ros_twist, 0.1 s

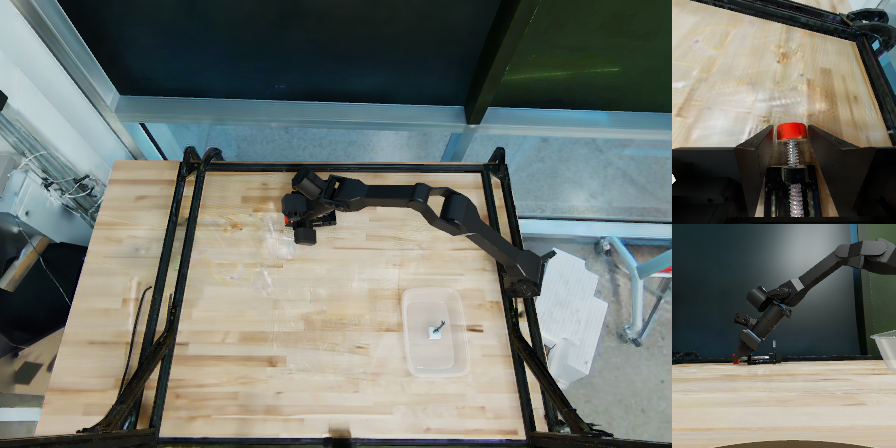R 610 -189 28, 68 -6 -73, 8 -98 16, 40. Camera 476 306 1034, 0 -43 -90, -100 -1 0

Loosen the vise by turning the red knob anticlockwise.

twist: {linear: {x: 0.003, y: 0.004, z: -0.002}, angular: {x: -0.63, y: -0.09, z: 0.02}}
gripper: {position: 0.042}
